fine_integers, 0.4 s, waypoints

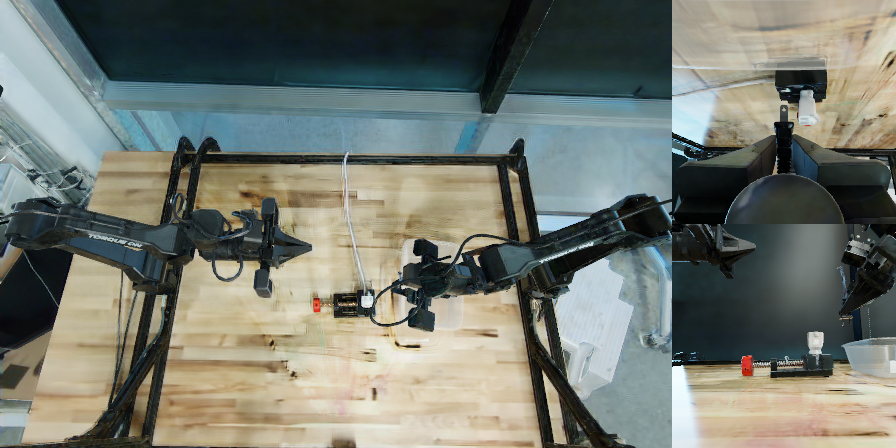R 350 37 121, 68 -11 -72, 12 99 -4, 12. Camera 477 303 1040, 1 -41 -91, -100 -2 0
35039,3670,12117,1275,23780,-1054,1222

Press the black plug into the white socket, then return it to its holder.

26439,1169,10493,4106,23490,-1842,0
